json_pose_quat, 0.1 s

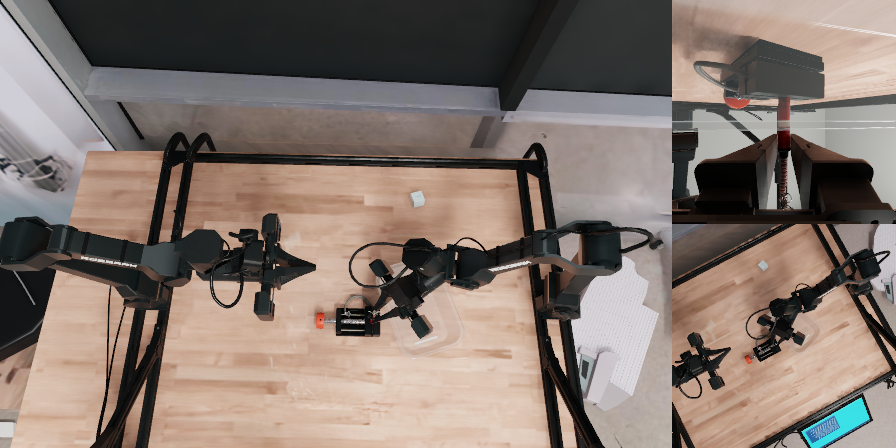R 410 51 74, 75 51 -43, -56 83 0, 11. Camera 493 275 1124, 1 -39 -92, -100 -3 1
{"arm": {"position": [0.410, 0.051, 0.074], "rotation": [0.510, -0.249, 0.808, 0.157], "gripper": 0.011}}

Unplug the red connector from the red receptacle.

{"arm": {"position": [0.410, 0.048, 0.077], "rotation": [0.510, -0.251, 0.807, 0.158], "gripper": 0.000}}
